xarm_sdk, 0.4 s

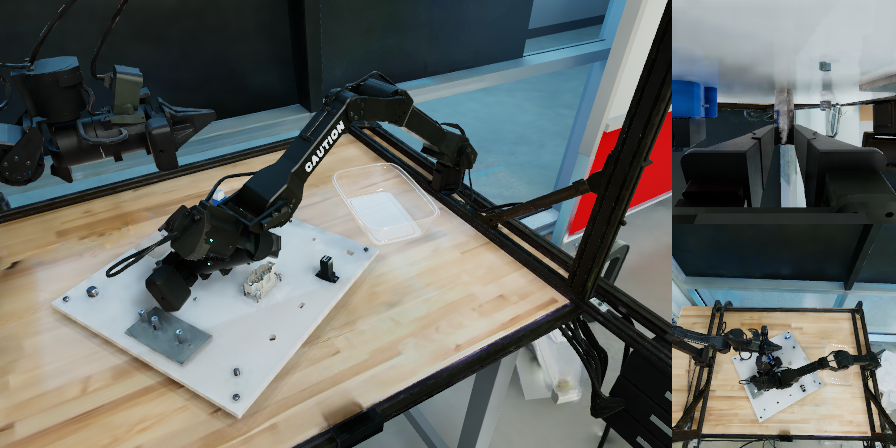R 605 25 66, 61 -64 -46, 73 68 1, 16. Camera 656 680 588, -39 -70 -59, -87 49 0
arm.set_servo_cartesian([605.5, 25.0, 66.0, 178.3, 62.3, 131.6])
arm.set_gripper_position(166)

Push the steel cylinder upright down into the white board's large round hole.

arm.set_servo_cartesian([609.8, 19.4, 63.7, 179.5, 53.3, 132.6])
arm.set_gripper_position(0)
